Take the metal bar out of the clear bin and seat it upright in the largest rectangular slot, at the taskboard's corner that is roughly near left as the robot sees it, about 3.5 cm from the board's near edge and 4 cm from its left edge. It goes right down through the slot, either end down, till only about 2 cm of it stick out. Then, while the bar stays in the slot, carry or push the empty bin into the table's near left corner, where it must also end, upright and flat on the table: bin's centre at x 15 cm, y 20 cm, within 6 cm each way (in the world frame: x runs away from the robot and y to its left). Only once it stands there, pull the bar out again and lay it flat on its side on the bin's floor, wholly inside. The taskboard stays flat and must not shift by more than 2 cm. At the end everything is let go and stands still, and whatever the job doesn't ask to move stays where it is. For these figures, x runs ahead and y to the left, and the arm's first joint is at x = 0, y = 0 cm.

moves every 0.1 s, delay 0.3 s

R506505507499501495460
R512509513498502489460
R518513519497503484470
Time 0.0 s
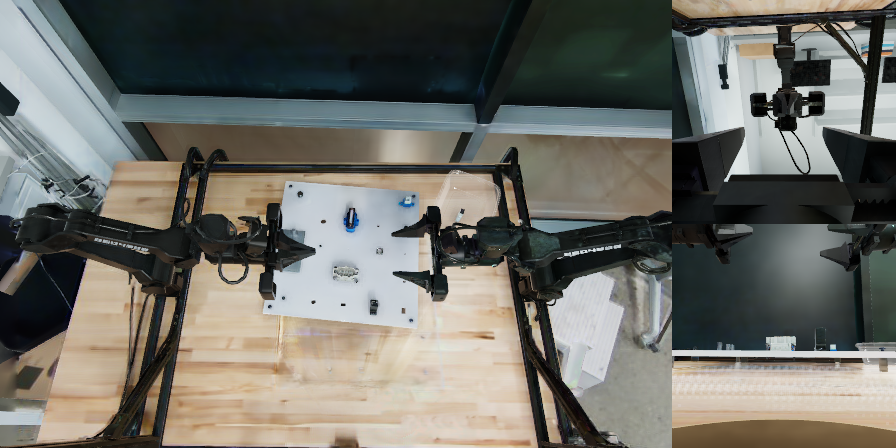C565 R525695326401511500499495400080

R521516521497503481489
R522517523496503481500
R522516523496504481500
R523517522497504480500
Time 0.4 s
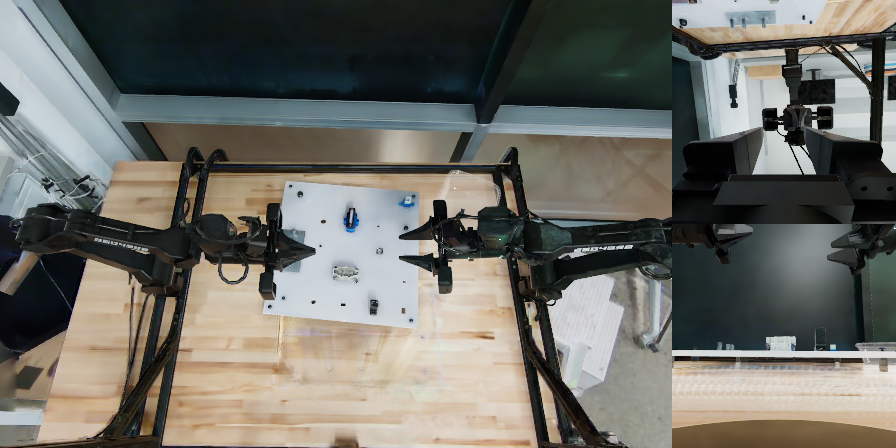C565 R531699331404527503495493400040

R523516522497503480500
R523518523497503480500
R523518523496503481500
R523518523496504481500
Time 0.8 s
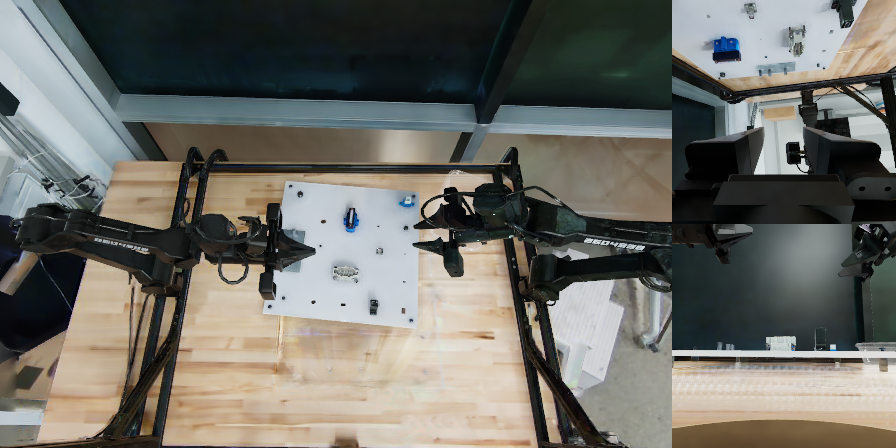C565 R540706340415552506487490401039

R523519523496504480500
R523519523497503480500
R523519523497503481500
R515512515498502488500
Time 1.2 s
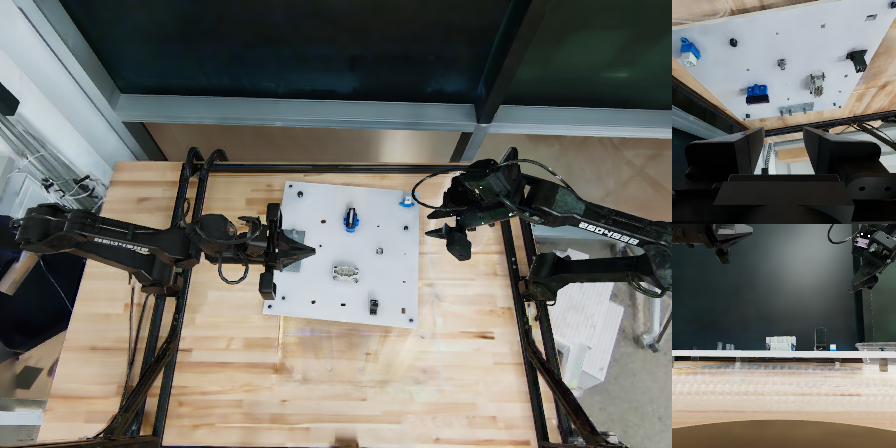C565 R550713349432573506480488403039

R515513515498502489500
R519517518497503485500
R516514515498502487500
R516514515498502488500
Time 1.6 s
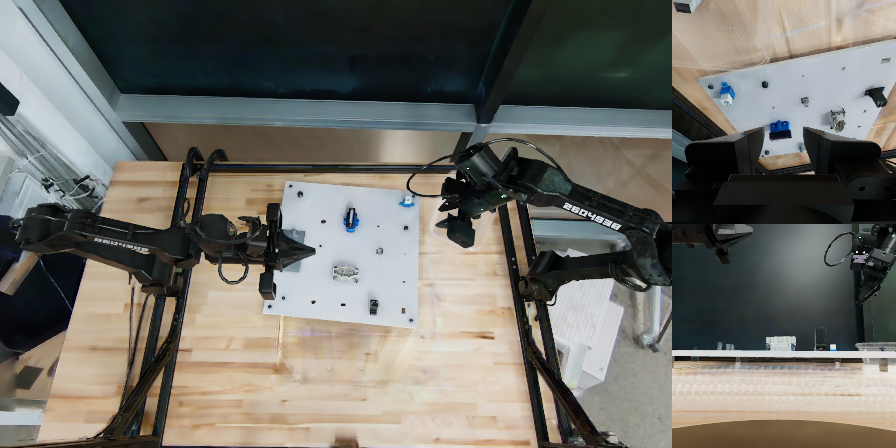C565 R558719357450587504474490404039

R519517519497502487500
R517516517498502488500
R517516517498502488500
R518518518498503487500
